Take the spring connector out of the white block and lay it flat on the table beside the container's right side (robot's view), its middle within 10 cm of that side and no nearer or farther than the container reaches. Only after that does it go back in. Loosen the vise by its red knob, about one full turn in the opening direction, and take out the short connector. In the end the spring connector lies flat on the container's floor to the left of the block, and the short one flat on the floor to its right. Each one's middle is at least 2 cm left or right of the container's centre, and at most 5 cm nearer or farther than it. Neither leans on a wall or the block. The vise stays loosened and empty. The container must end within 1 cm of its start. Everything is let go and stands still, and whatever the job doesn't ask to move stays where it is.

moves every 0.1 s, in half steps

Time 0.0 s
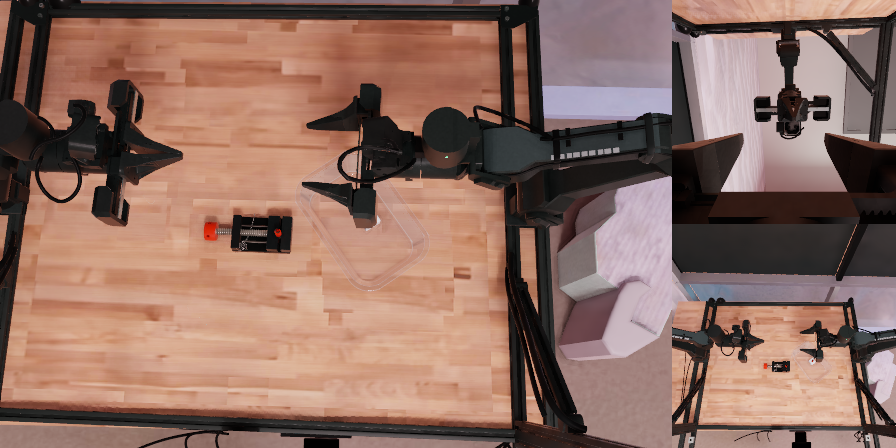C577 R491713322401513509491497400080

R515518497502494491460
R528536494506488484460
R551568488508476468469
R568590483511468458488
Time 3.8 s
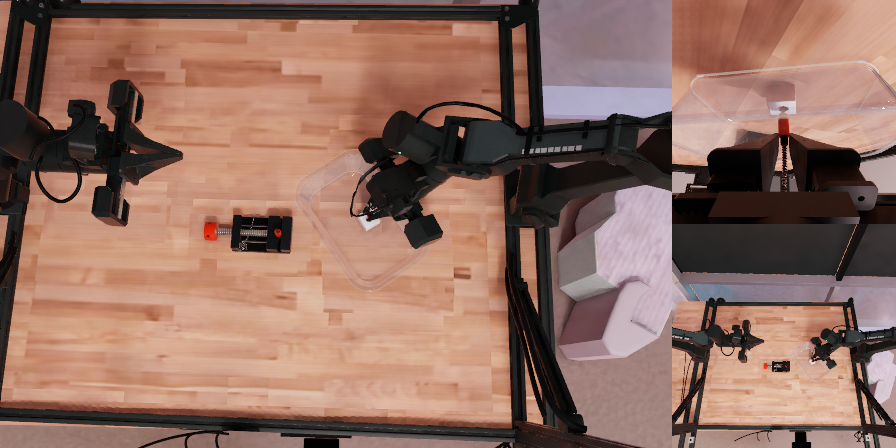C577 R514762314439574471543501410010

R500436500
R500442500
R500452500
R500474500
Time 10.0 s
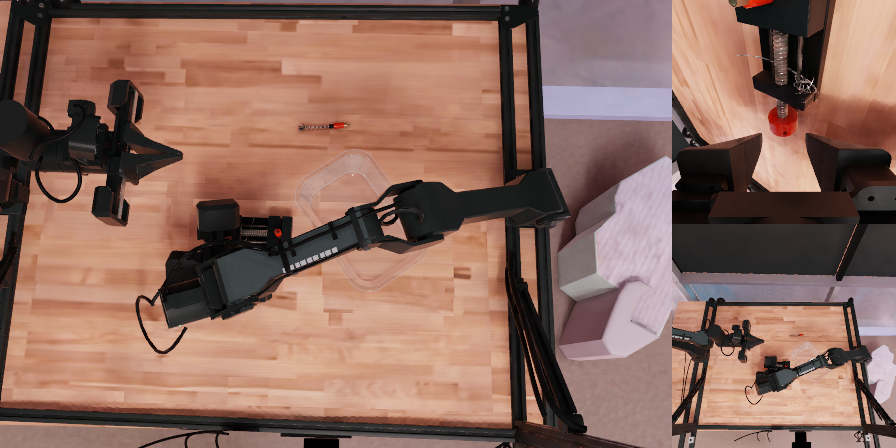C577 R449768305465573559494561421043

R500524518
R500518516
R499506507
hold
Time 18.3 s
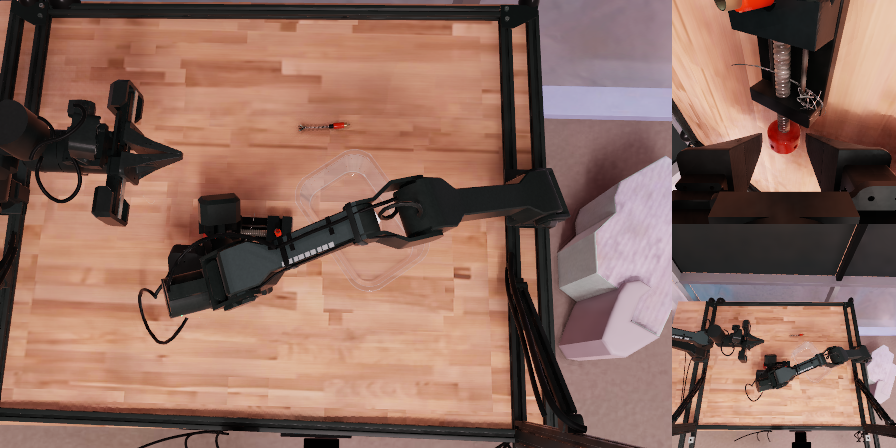C577 R449772308464573559494561421039

R500502503494500501479
R500502500473498501486
R500500500452498502490
R499500502432498504490
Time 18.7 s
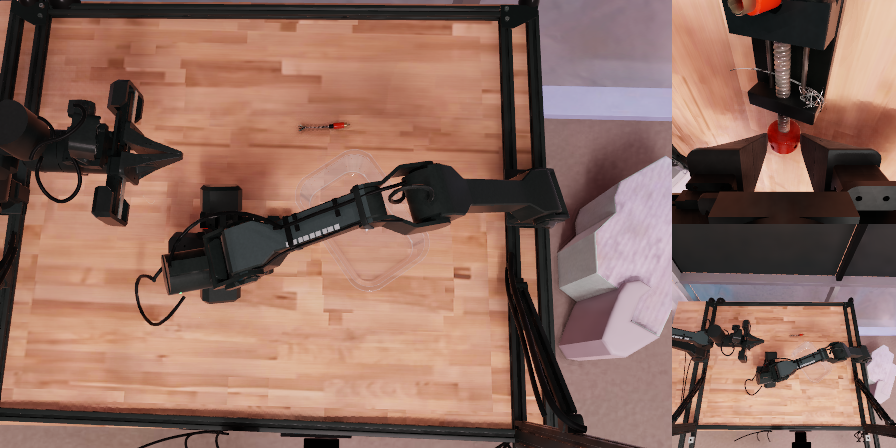C577 R449771308463584540493541409032

R498502499422496503490
R500502497417496504490
R501502498414496504490
R500500497415494505490
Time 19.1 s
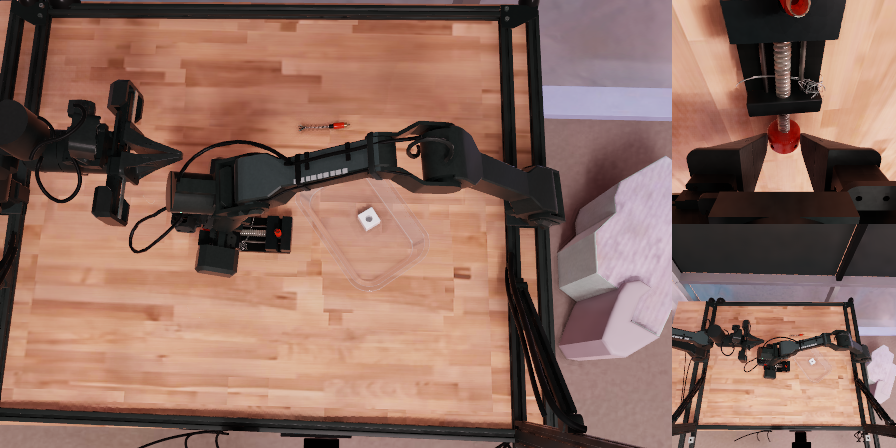C577 R449770309460591488492484402032

R501500498419496504490
R503502497433496502490
R500502500446498502490
R501500498470498502490
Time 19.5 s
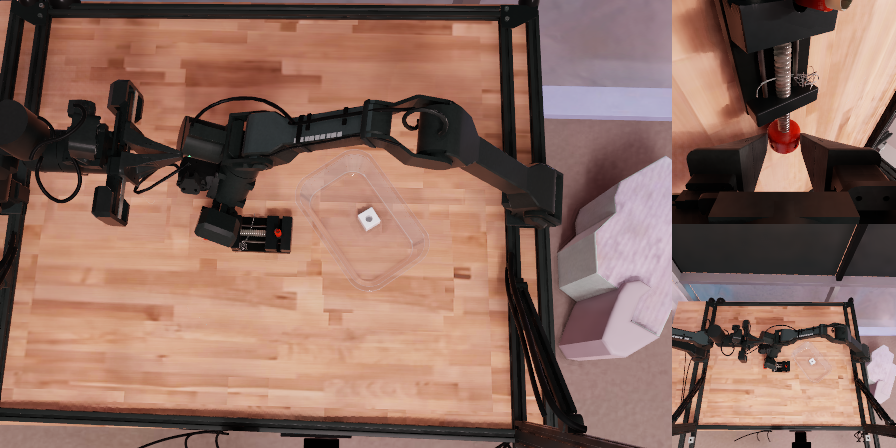C577 R449770309458577452492444417032

R501500498490498500490
hold
hold
hold
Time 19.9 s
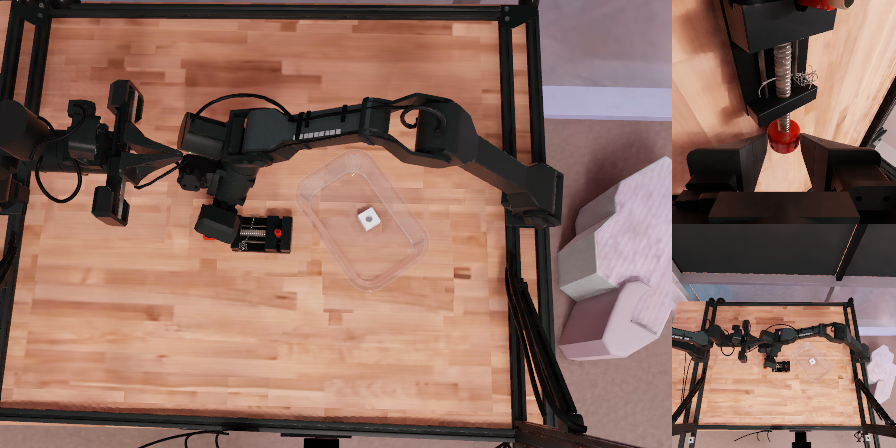C577 R449770309458576450492443419032

hold
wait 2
R500498500518502500514
R499494502537502499512
R498498499564504498509
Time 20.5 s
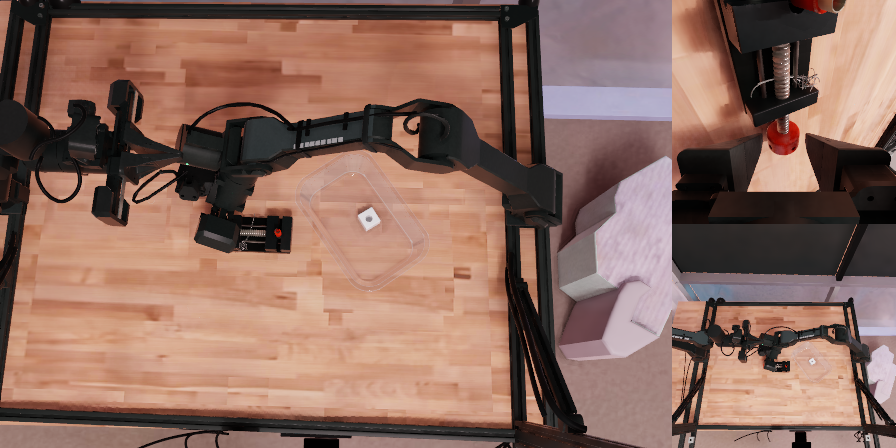C577 R449770309459584464492458410042

R498500499581504496500
R500500500589504495500
R502500501592504495500
R502498504589506495500
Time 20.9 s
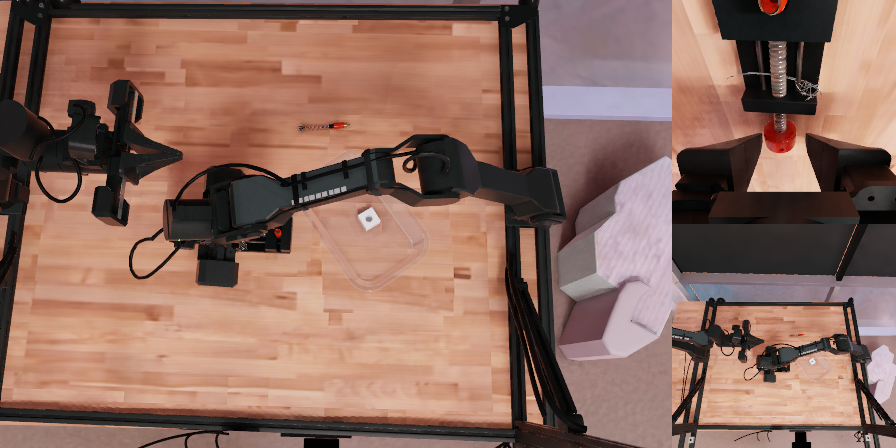C577 R448771308462590519493518402043

R502498504586506496500
R502498504571504496500
R502500504558504496500
R500500503530502498500
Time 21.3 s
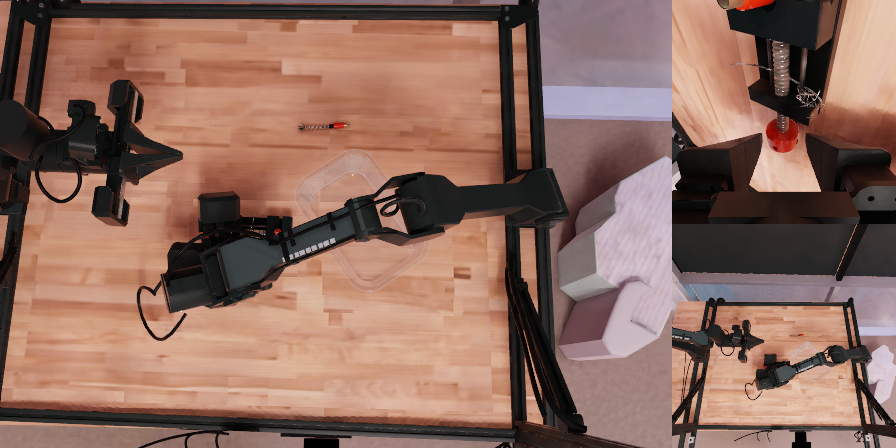C577 R449771308464574558494560420043

R499498502510500500500
hold
hold
hold
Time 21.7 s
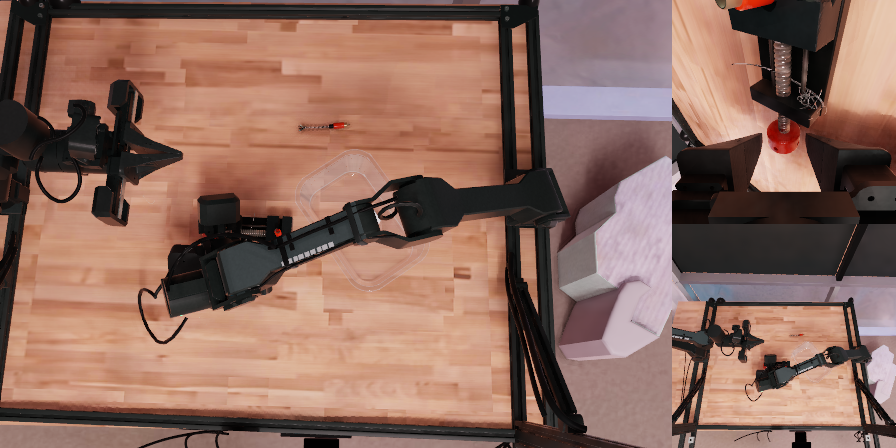C577 R448772308464573559494561421043

hold
hold
R500500500497500500479
R500502503494500501479
R502502501473500501486
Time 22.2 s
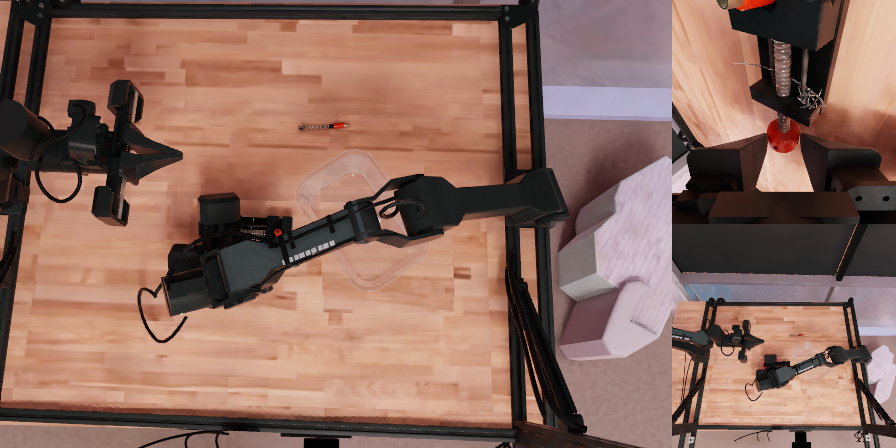C577 R448771308464575556494558419032

R500502500452498502490
R500502503432498504490
R500502500422496503490
R501502498417496504490
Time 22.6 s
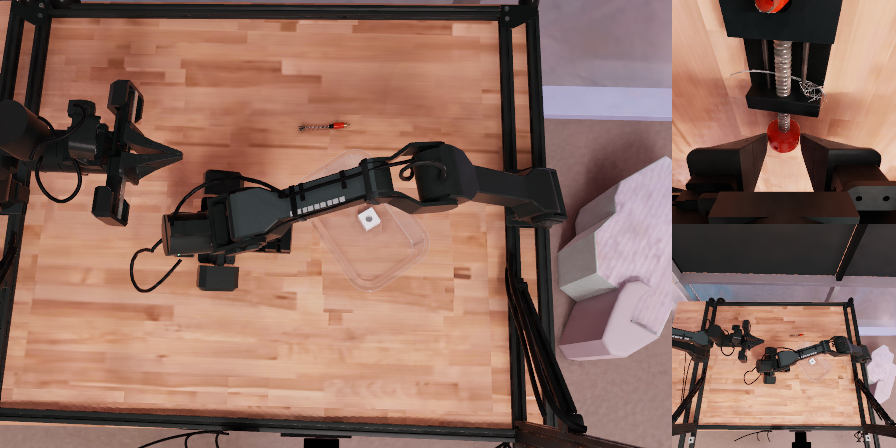C577 R448771308462591516493514401032

R501502498414496504490
R501504498417496504490
R503502500419496504490
R503502500433496502490
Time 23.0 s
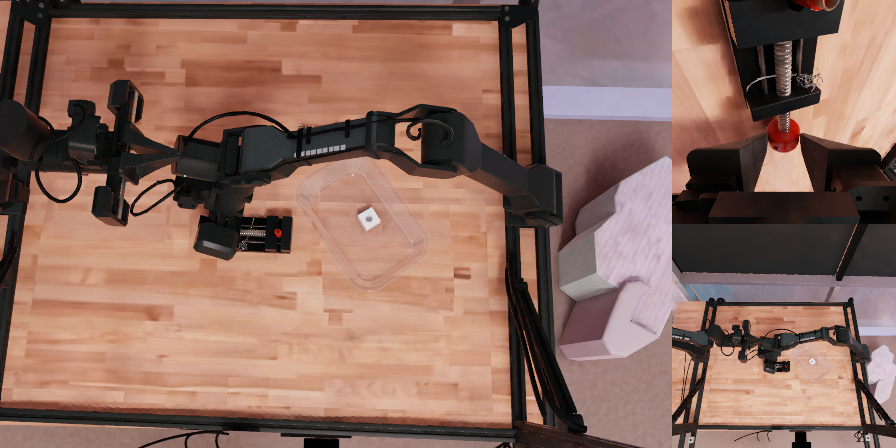C577 R448770309458584465492458409032

R501502498448498501490
R503502497472498500490
R501502498490500500490
hold
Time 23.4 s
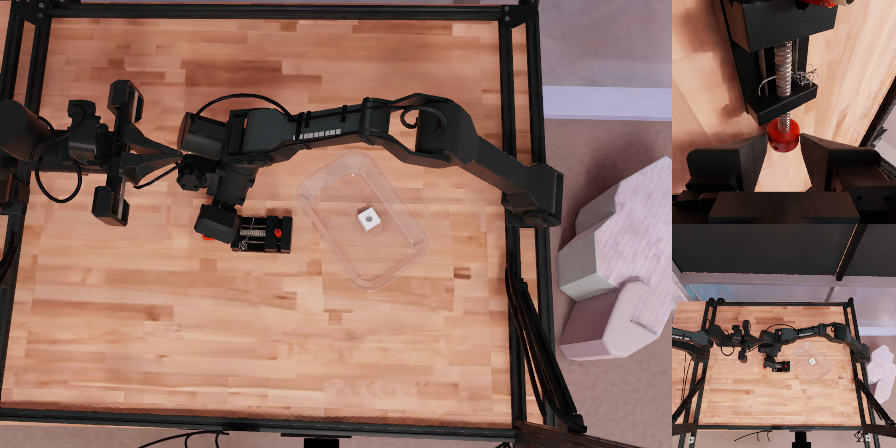C577 R448770310458576451493443418032

hold
hold
R500500500520500498514
R502498501537502496512
R501498498562502497509
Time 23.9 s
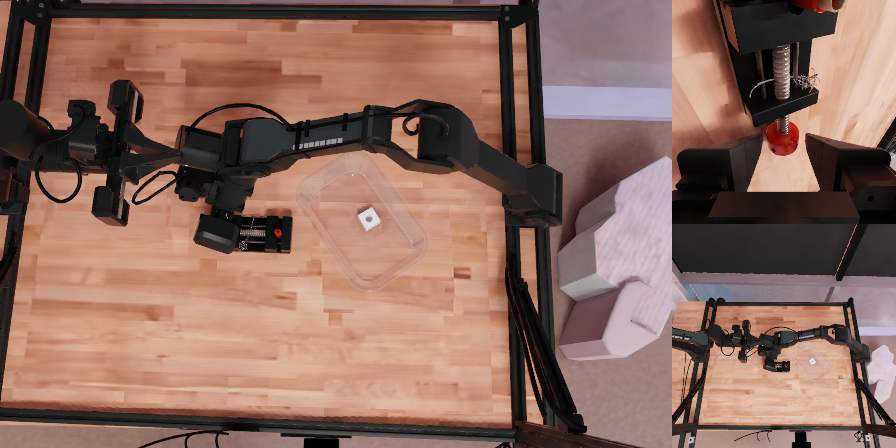C577 R449771309460584464492458410042

R498498499578502497500
R497498503591504497500
R500500503592506495500
R502498501589504495500
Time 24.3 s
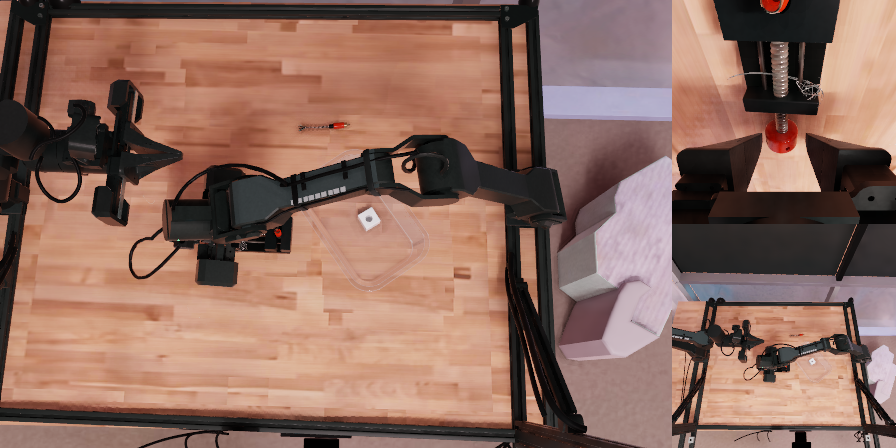C577 R448771308462591519493518402043

R502496501585504495500
R500496503569504497500
R500500503557502497500
R500502503530502498500
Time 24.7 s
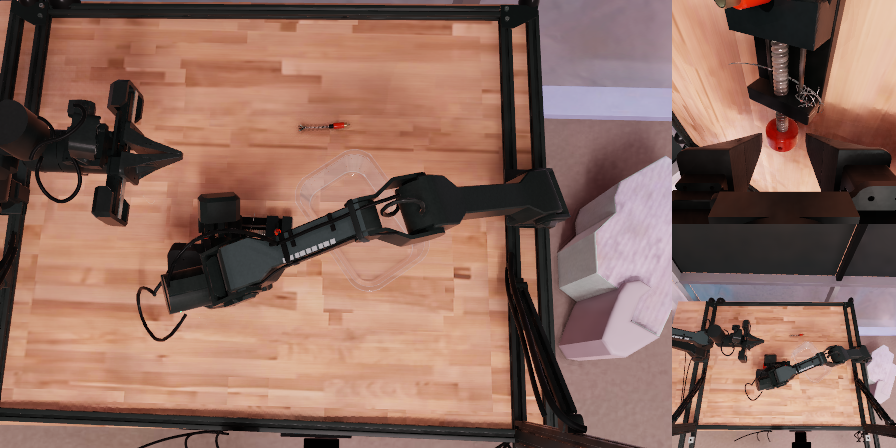C577 R448772308464574557494560420043

R499498504510502500500
hold
R499496502
hold
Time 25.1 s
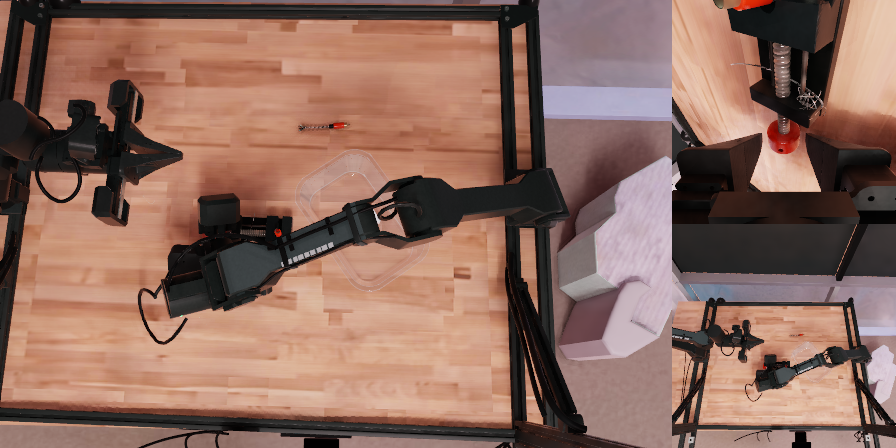C577 R448772308464572559494561421043

hold
hold
hold
R500502500496500499479
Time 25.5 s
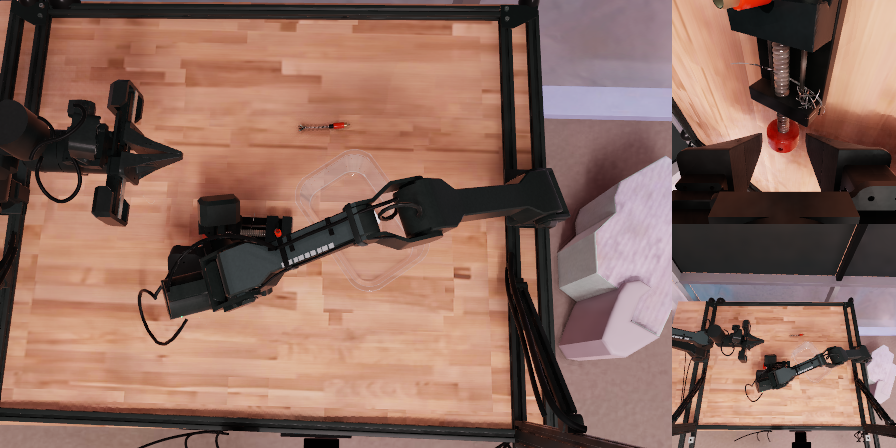C577 R448772308464573559494561421039

R497502503494500501479
R499502502473498501486
R500502500452498502490
R499502502432496504490
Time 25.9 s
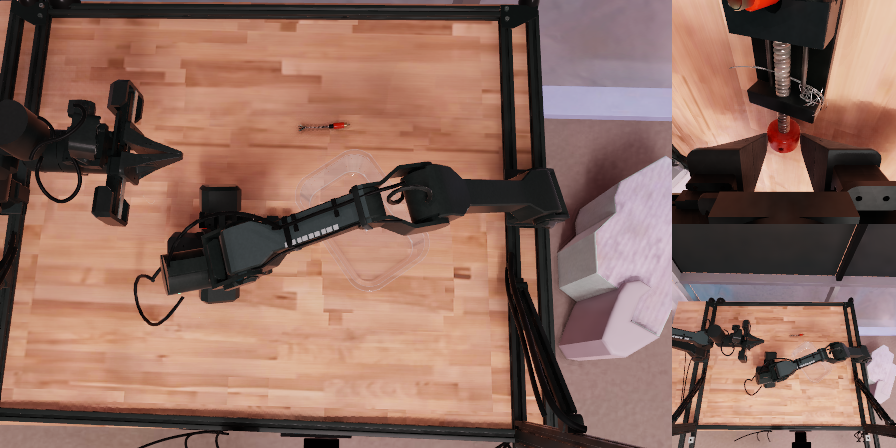C577 R448771308463584541493541409032

R500502500422496503490
R500502500417496504490
R500502500414496504490
R501502496417494504490
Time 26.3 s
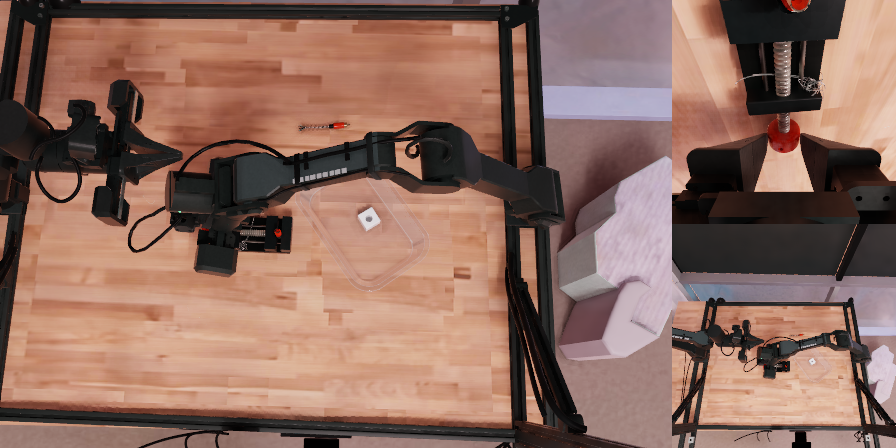C577 R448770309460591488492484402032

R501502498419496504490
R501500498435496504490
R502502501446498502490
R501502498473498501490
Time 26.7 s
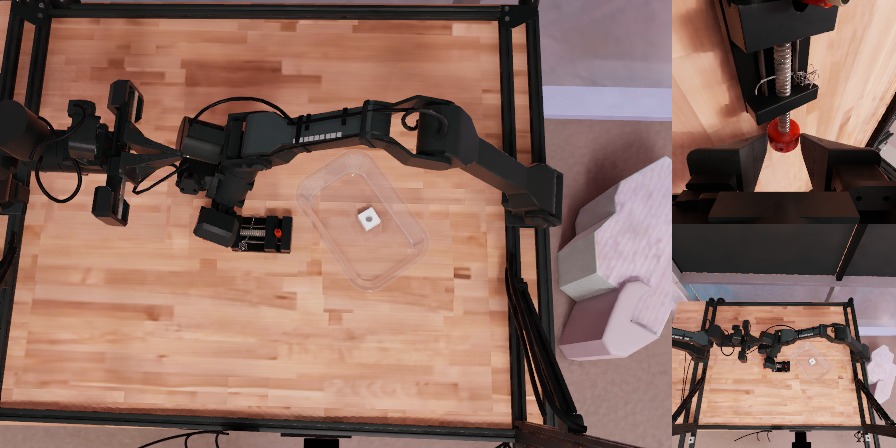C577 R448770309458577452492444417032

R501502498490500500490
hold
hold
hold
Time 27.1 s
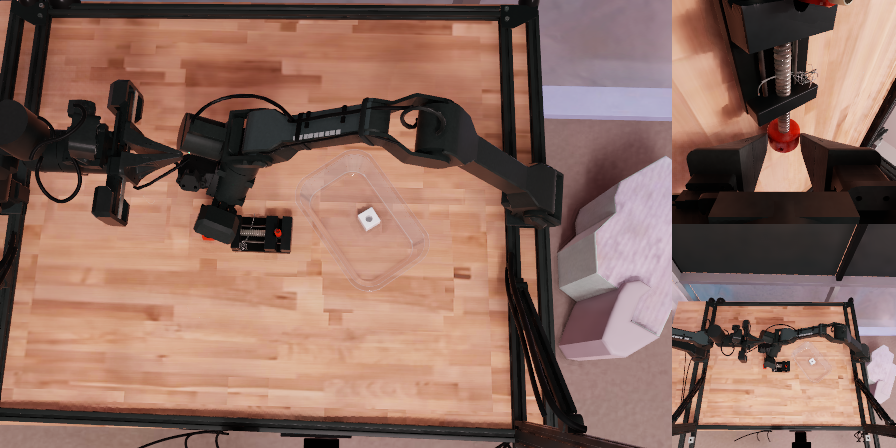C577 R448770310458576451492443418032

R501502498500498500514
R501502498500498500509
R504488508503502503506
R506472521508506506500
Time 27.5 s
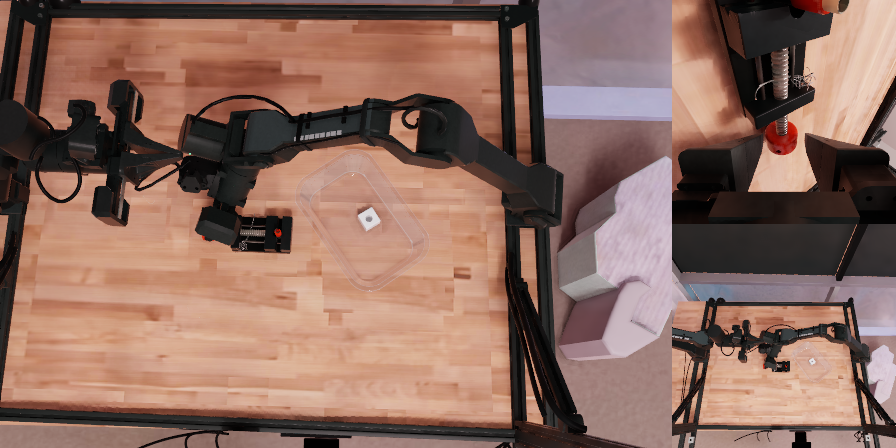C577 R449769310457576451492444418041

R529460518518500520500
R551456511524492530500
R567468498533480532500
R570476490539474532500
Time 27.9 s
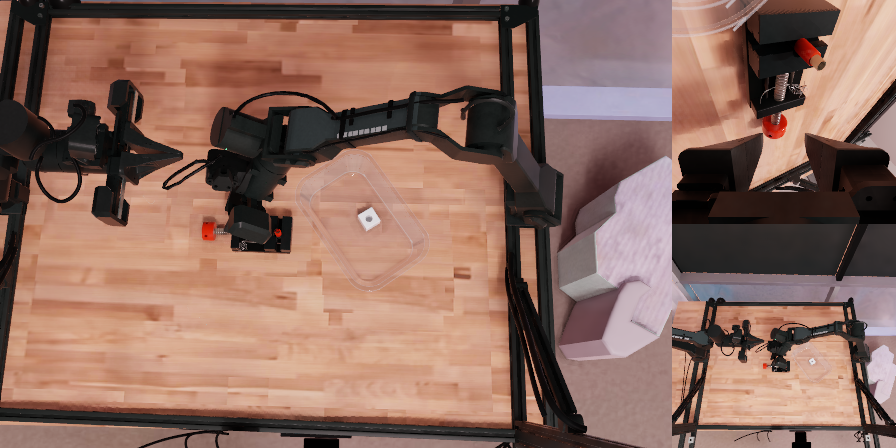C577 R459762311447575461510459409041

R571484489541472531500
R573488490541472531500
R567492491537474530500
R562492491534476528500
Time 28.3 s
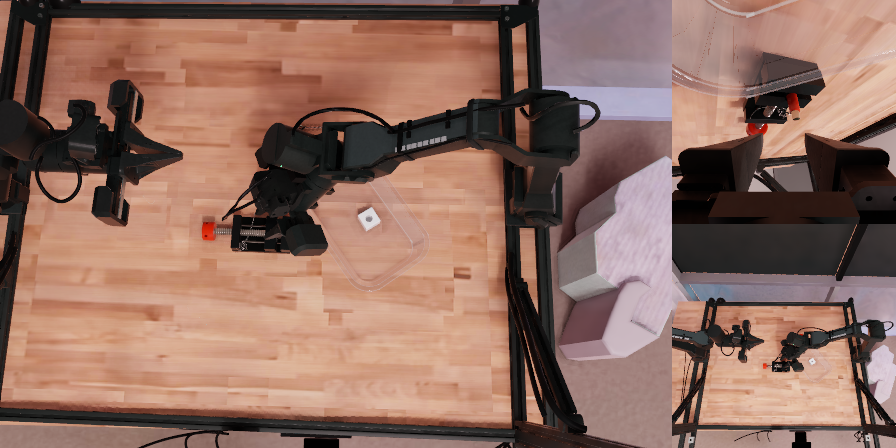C577 R474759308438572468535489407041

R545496493526482519500
R529494496518488512500
R513498500508494506500
R504500501
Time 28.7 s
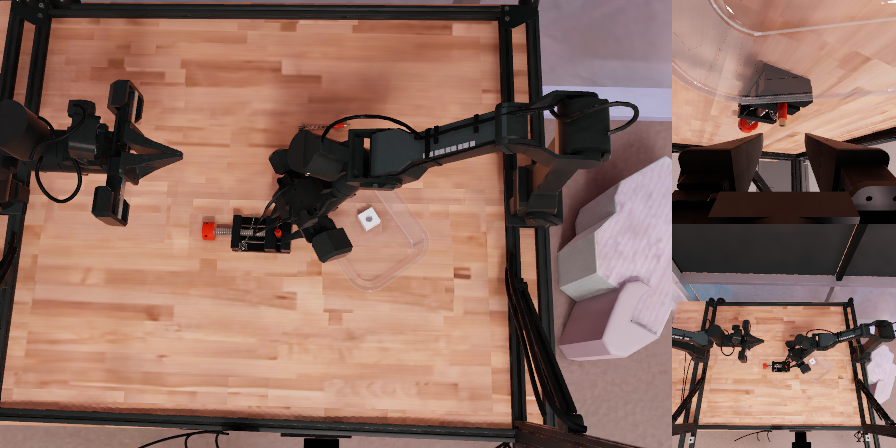C577 R479758307435570470542501409041

hold
hold
hold
hold
R496510499500500500484
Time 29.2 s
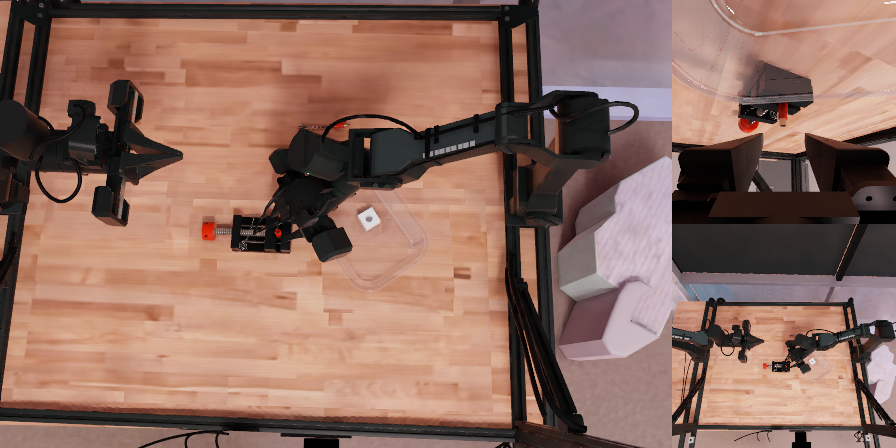C577 R479759307435570470543501410038

R491520498500500500484
R490528497500500500490
R493528496
R494522498
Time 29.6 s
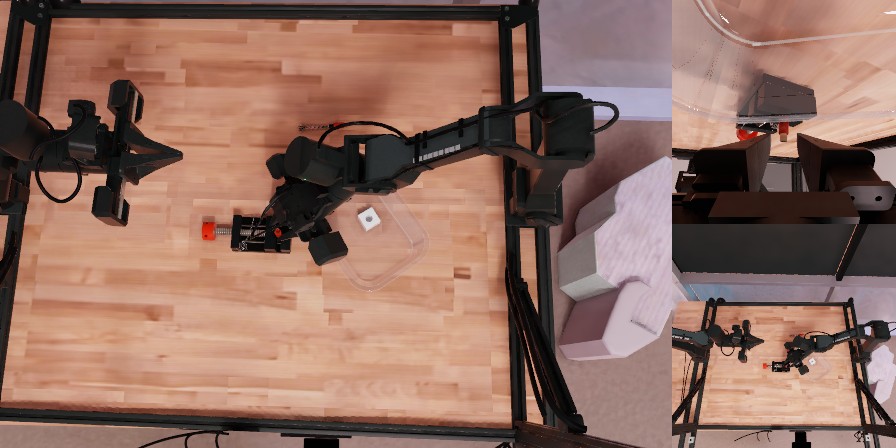C577 R477764307435570470543501410025

R496516499
R498508499
R499504502
hold
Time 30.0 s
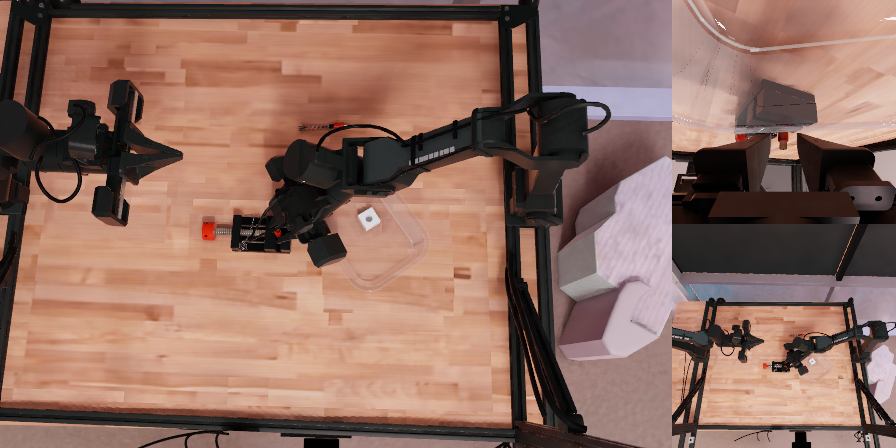C577 R477765306435570470543501410025

hold
R500500500500500500475
R500500500500500500475
R500500500500500500487
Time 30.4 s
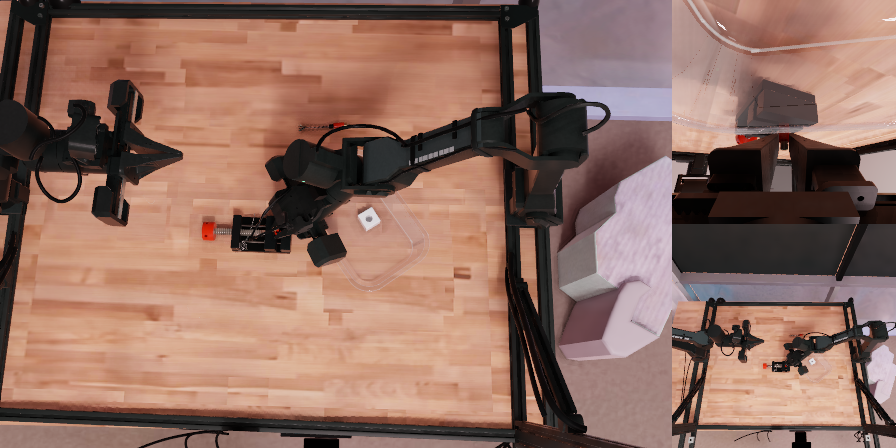C577 R477765307435570470542501409010

R500500500500500500492
R500500500500500500492
R500500500500500500492
R500484500
R500468500
R500452500
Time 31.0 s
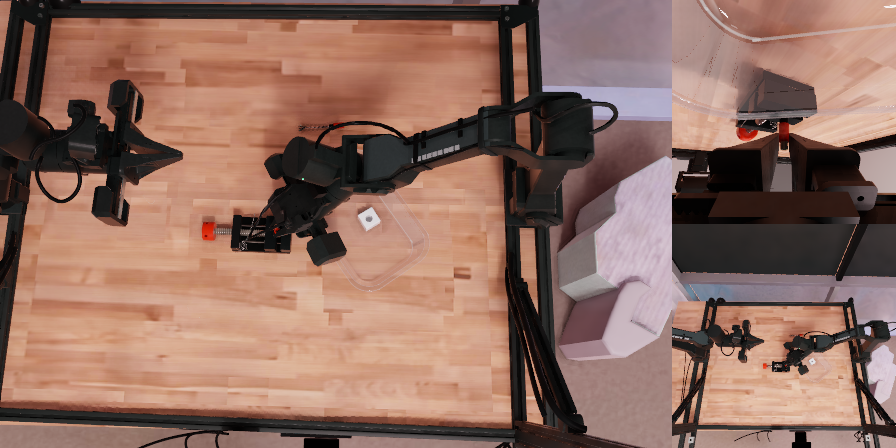C577 R477761307435570470542501409009

R503446500
R503446500
R501452498
R500474500
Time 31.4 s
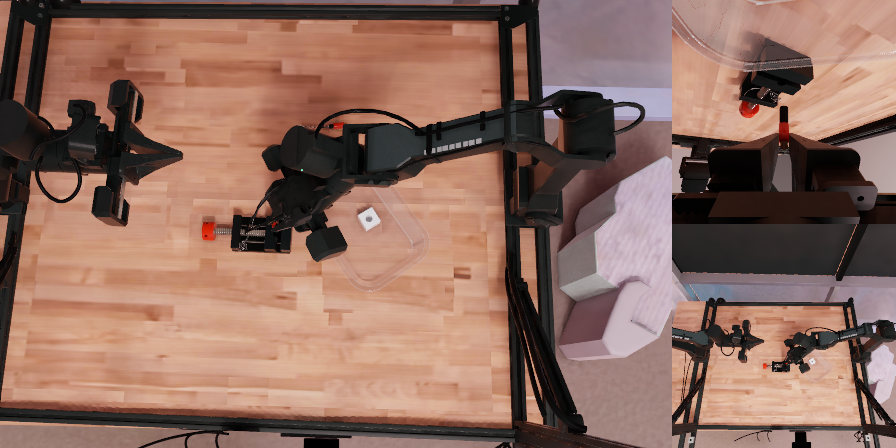C577 R477752307435570470542501409009

R500490500
hold
hold
R511496506505500491492
R521492512511498483492
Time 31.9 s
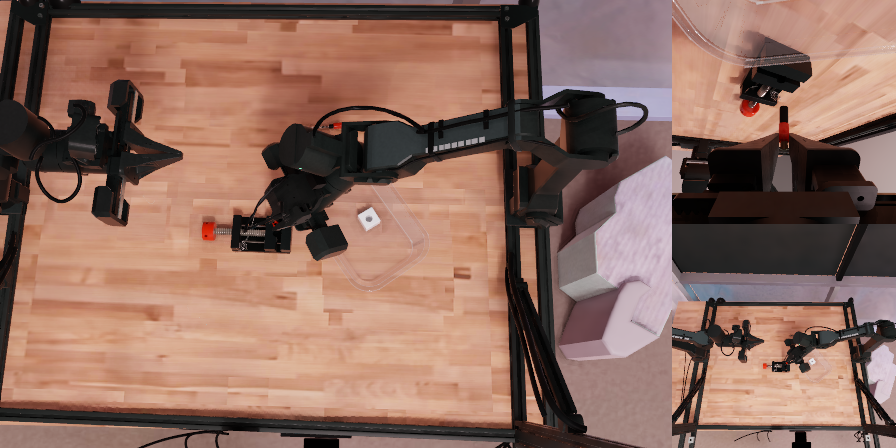C577 R478751307438573472543501409009

R539490522519498467492
R552492528527496458492
R561502532531496450492
R565516535532494449492
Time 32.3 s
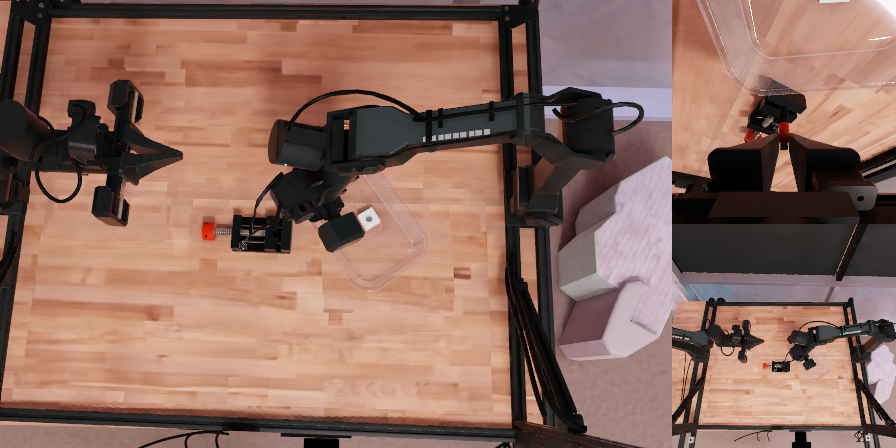C577 R488749313463592485546504412009

R566528536532494446492
R566530536532494446492
R560538531532496446492
R552544528533496447492
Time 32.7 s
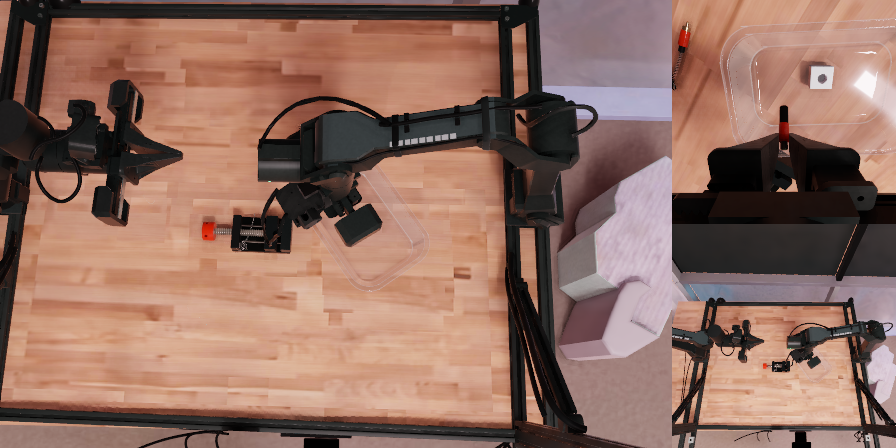C577 R501755319500600505552504415009

R534560518531494450492
R518570512527494455492
R506564505517496470492
R503552503510498482492
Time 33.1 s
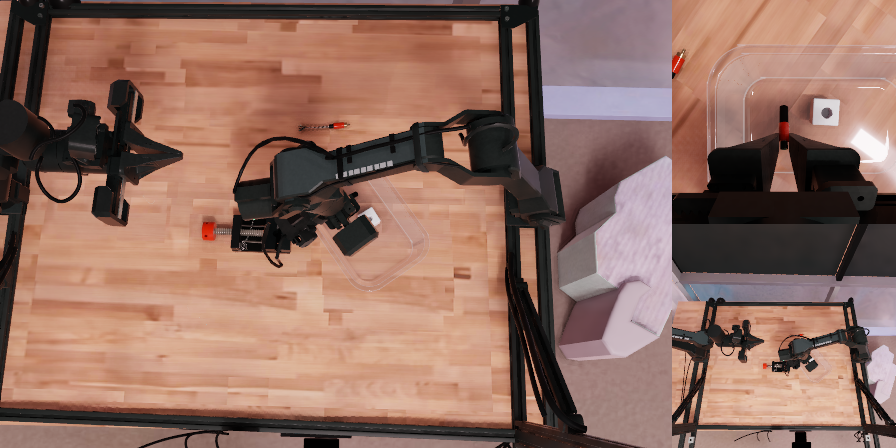C577 R504767320525595521557503418009

R499534502504500493492
R497522500
R500510500
R500504500
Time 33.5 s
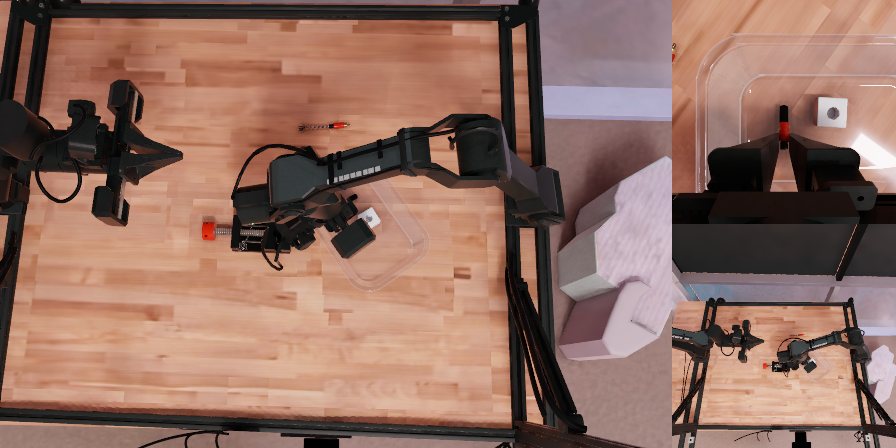C577 R504771321527594522557503418009

hold
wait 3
R502500501500500500516
R502500501500500500516
R503478500500504503513
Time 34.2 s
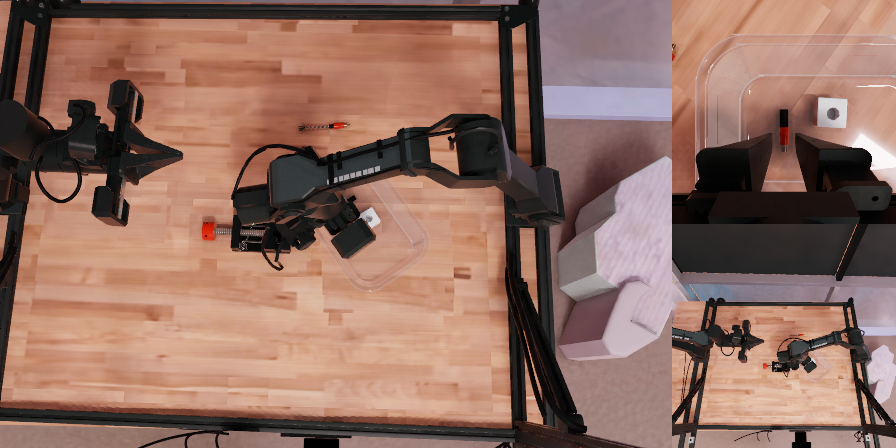C577 R504771321527594522556503417023

R501456498499508504500
R501426511496524515500
R503408521491536524500
R509436567490540525500
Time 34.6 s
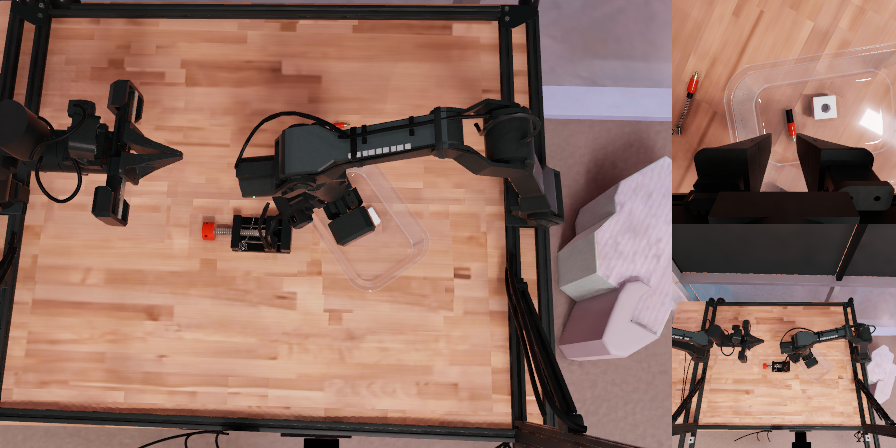C577 R504757324520597514540505409024

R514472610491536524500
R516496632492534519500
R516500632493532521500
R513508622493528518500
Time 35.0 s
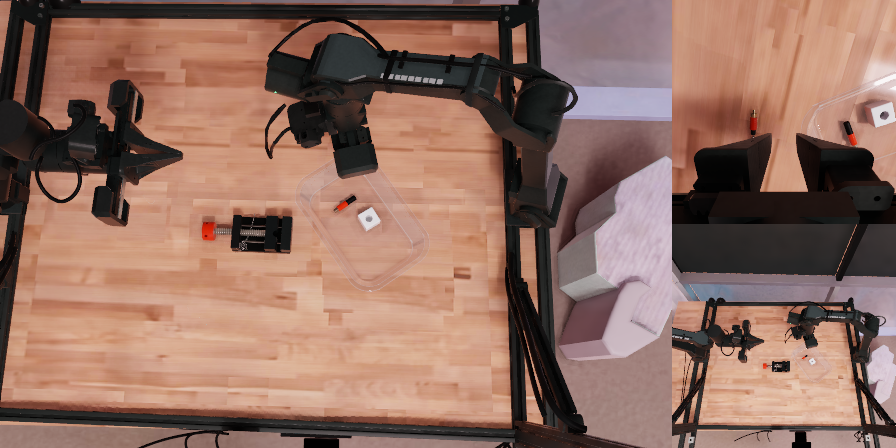C577 R508755349508599506516505401024

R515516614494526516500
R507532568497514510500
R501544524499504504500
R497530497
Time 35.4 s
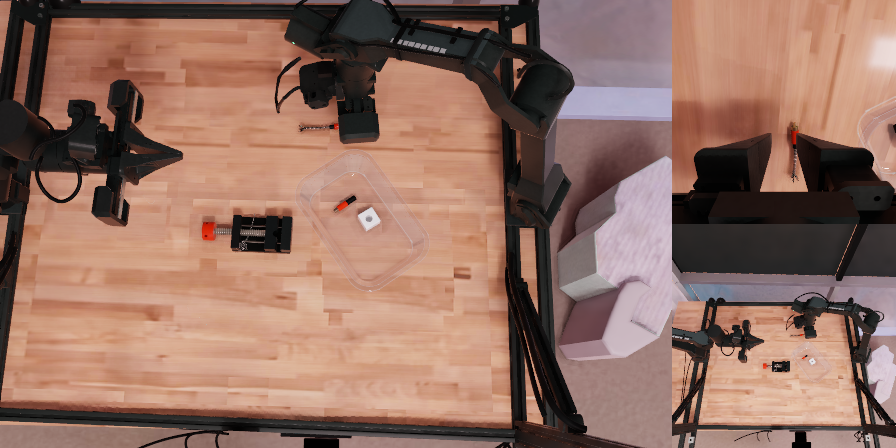C577 R509761361503600504507503400024

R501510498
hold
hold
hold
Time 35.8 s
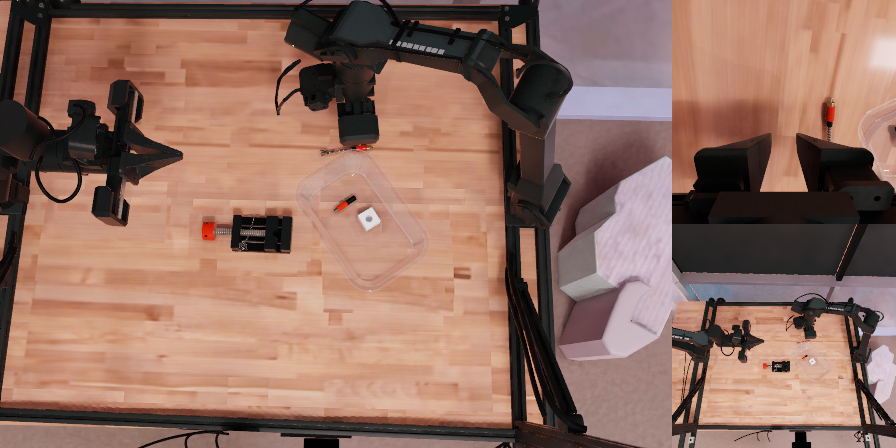C577 R509762361503600504507503400024

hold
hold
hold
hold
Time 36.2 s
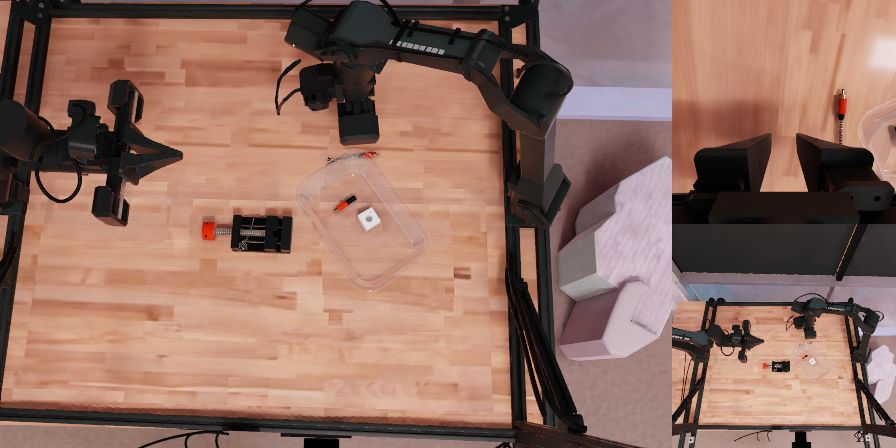C577 R509762361503600504507503400024

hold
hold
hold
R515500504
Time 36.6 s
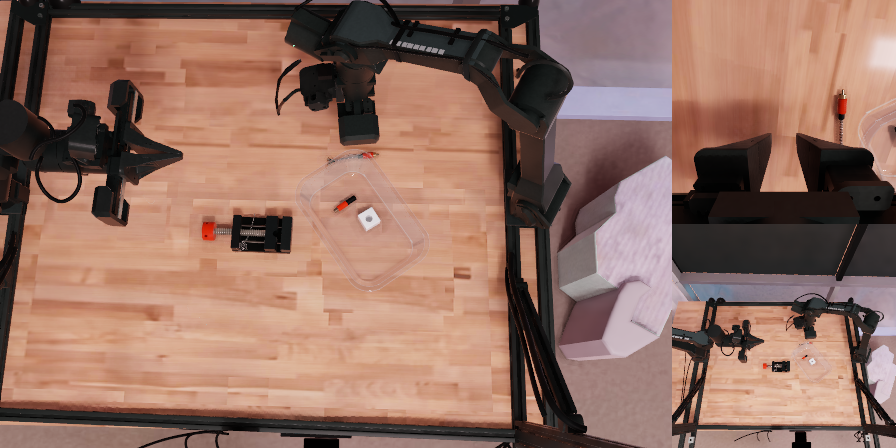C577 R509762361503600504507503400024

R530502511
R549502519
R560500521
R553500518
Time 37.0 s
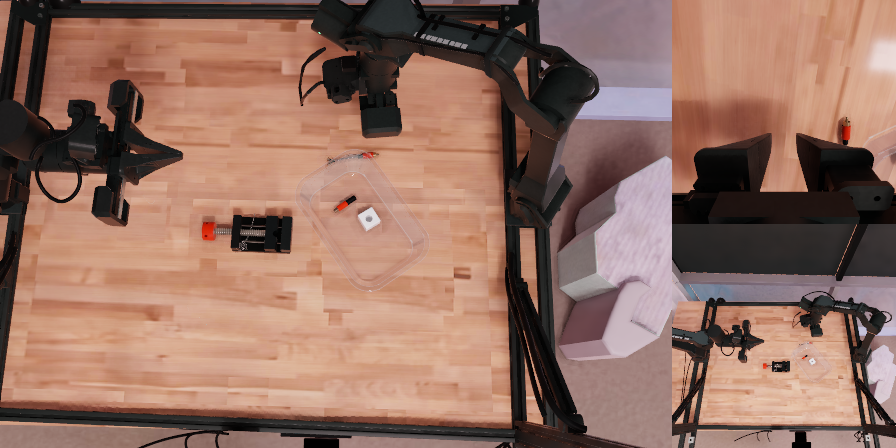C577 R519762364503600503507503400024

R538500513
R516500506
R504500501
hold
